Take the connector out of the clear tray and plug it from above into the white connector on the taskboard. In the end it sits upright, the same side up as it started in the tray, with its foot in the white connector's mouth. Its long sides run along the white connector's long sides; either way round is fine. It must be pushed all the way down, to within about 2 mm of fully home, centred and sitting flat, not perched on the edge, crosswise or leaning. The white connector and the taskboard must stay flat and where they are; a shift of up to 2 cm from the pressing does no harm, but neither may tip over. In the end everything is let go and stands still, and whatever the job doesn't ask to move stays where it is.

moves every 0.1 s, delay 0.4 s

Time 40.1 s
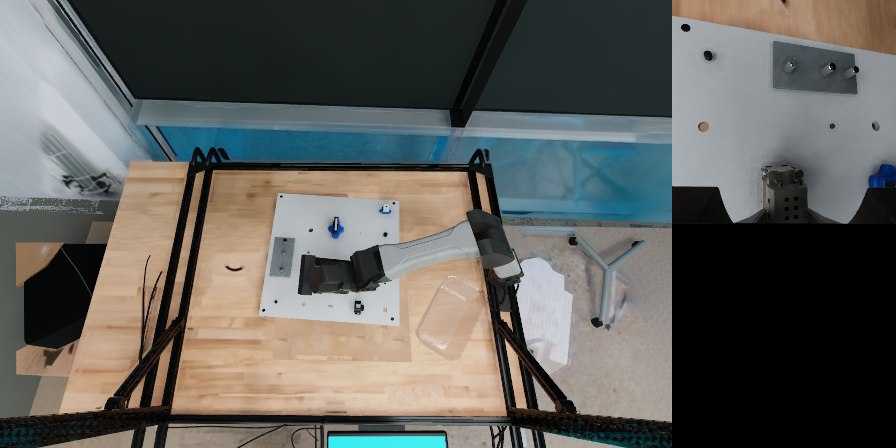C565 R501742323454584529508471595031

R501503499
R501503499
R501503499
R501503500
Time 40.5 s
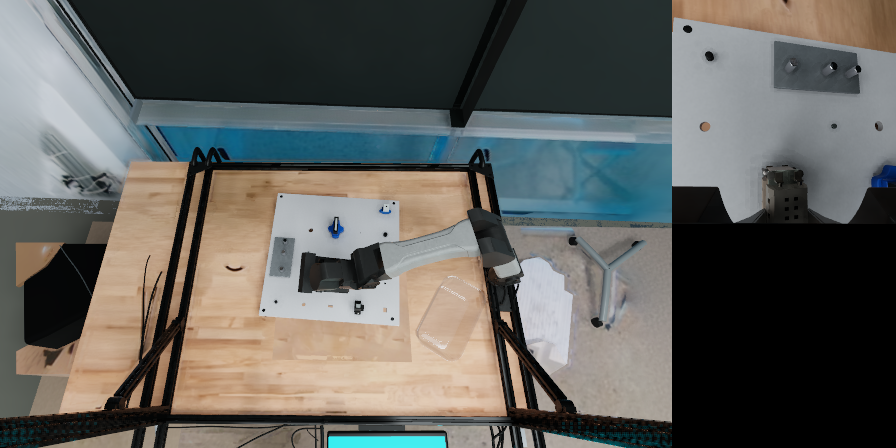C565 R501742324454584527507473596031

R501503499
R501503499500500500525
R501503499500500500525
R501503499500500499524
R498497500
R496494502
R496494502
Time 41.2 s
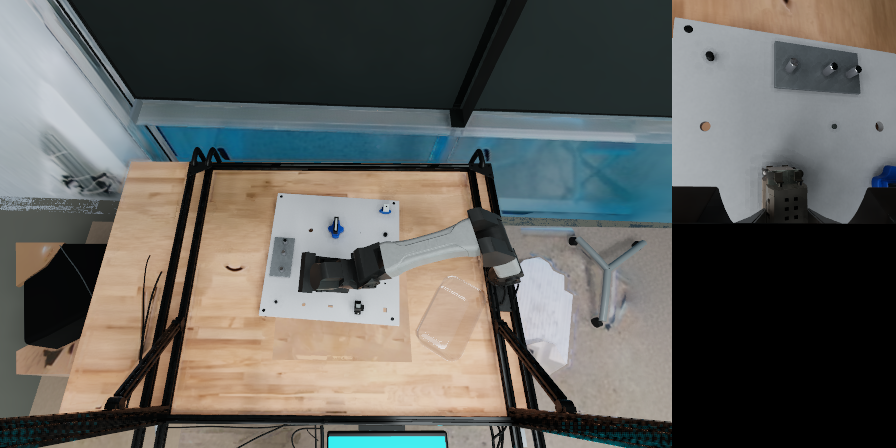C565 R502744323455586525506474596054

R496494502
R498488500
R501484499
R509475497
R517467497502501498500
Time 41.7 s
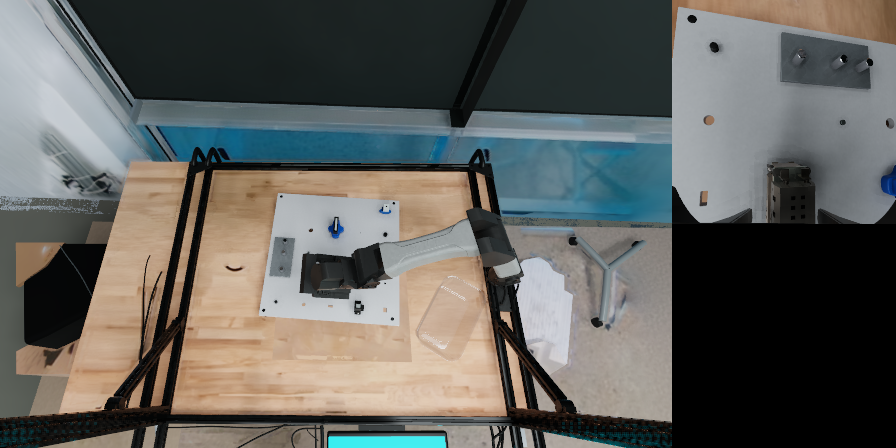C565 R501743323454586525506475597056

R524463495502501498500
R529457493
R528455493
R524454495501501503500
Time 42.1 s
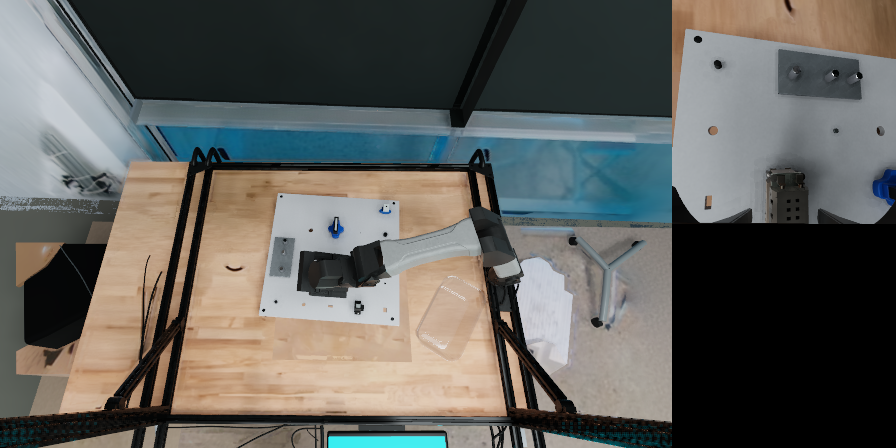C565 R501738322455586525506475597056

R516463498501502504500
R511473499501502503500
R509480500501502503500
R508483500501502502500
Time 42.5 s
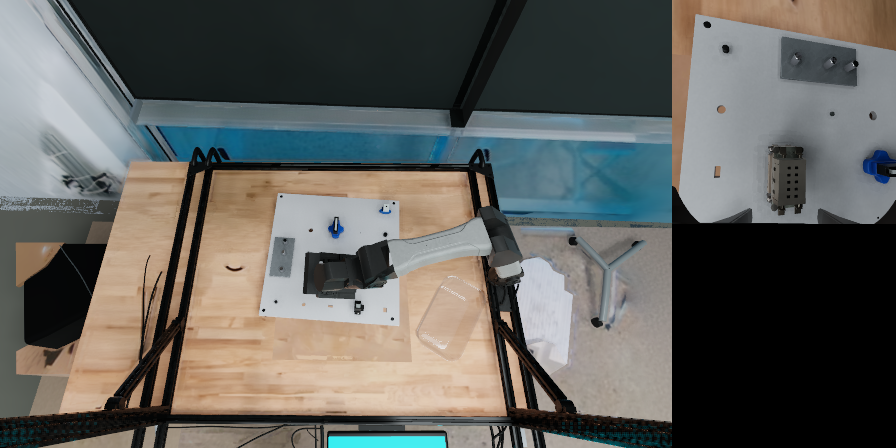C565 R507731320456586525504474596056

R507483499501502503500
R507482499501502503500
R505483499500501503500
R503485500500501503500
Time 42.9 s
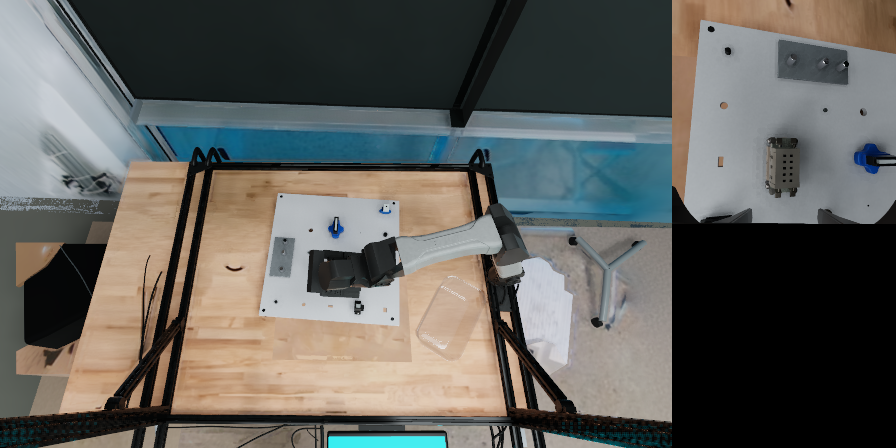C565 R508729320457586526505473596056

R501492501
hold
R500504500
R500504500
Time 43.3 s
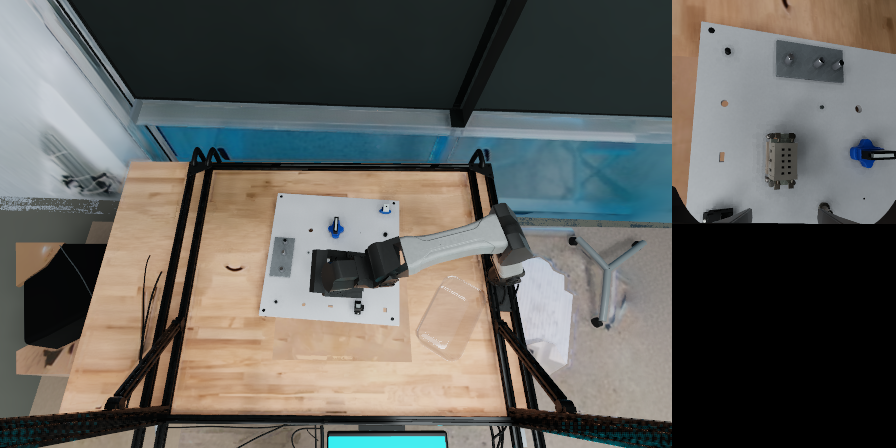C565 R509725320455585527506473596056

R500504500
R500504500
R500504500
R500504500
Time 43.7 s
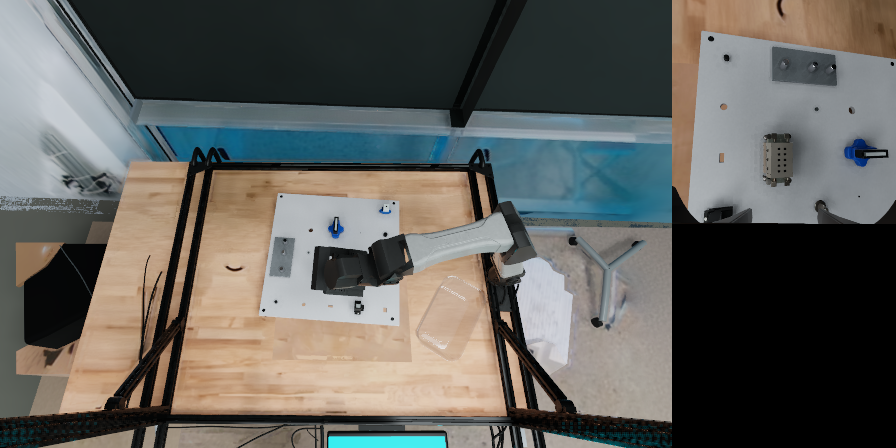C565 R509724320454585527507473596056

R500504499
R500503499
R500504500
R500503500
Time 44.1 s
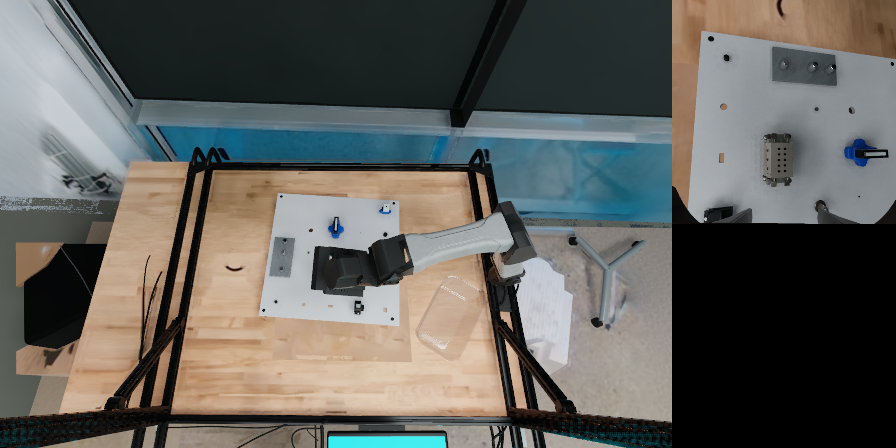C565 R509724320454585527507473596056

R500503500
R500503499
R500503500
R500503500
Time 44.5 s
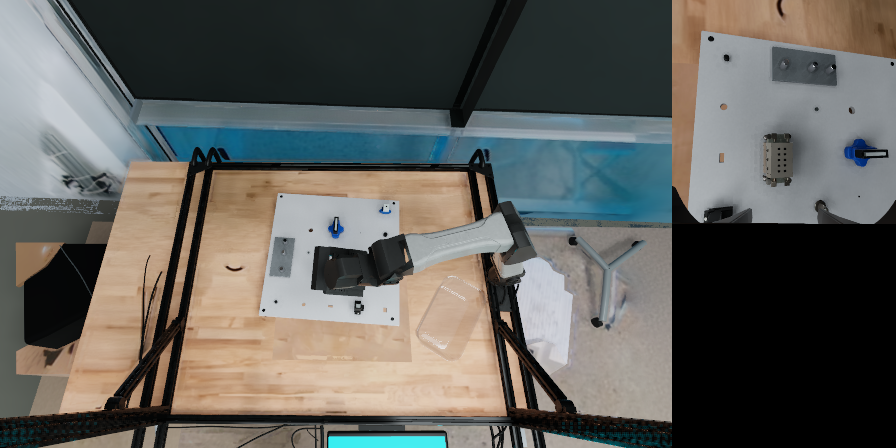C565 R509724320454585527507473596056

R500503500
R500503500
R500503500
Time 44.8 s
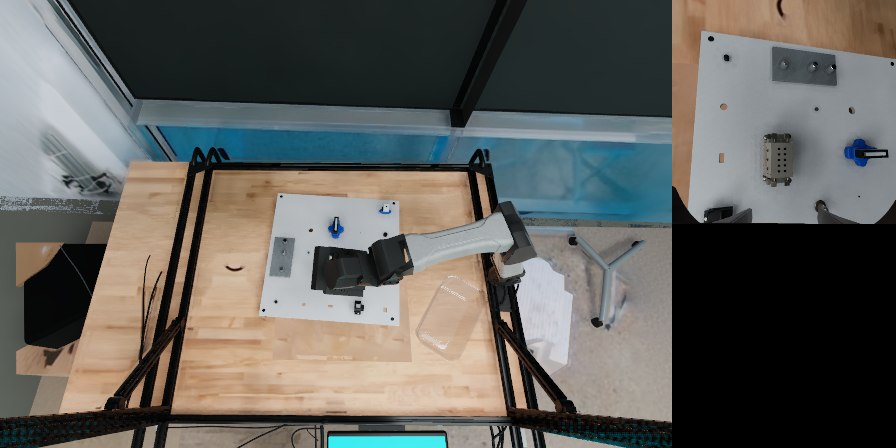C565 R509724320454585527507473596056

R500503500
R500503500
done
